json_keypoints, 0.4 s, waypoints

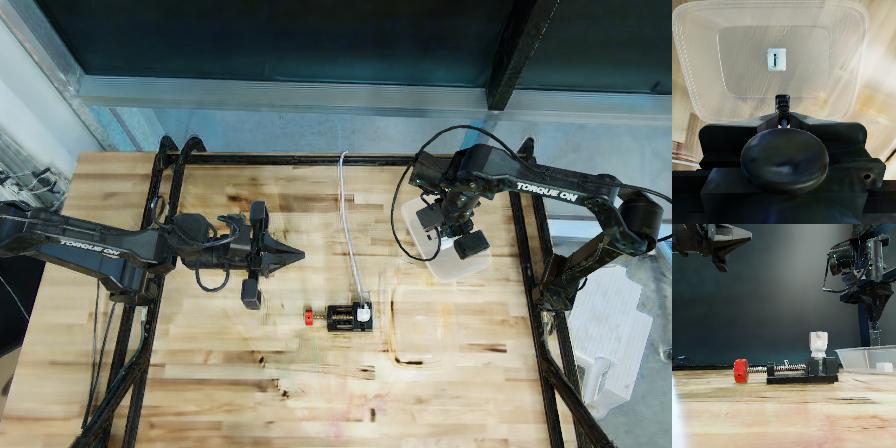R 243 -116 140, 2 1 -100, -39 92 0, 10. Camera 472 299 1040, 1 -42 -91, -100 -2 0
{"arm": {"points": [240.8, -116.9, 259.5, 248.9, -129.5, 139.5, 237.3, -101.8, 139.6]}}

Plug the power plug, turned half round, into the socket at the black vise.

{"arm": {"points": [346.2, -13.5, 273.6, 355.0, -18.9, 153.6, 339.4, -6.4, 153.6]}}
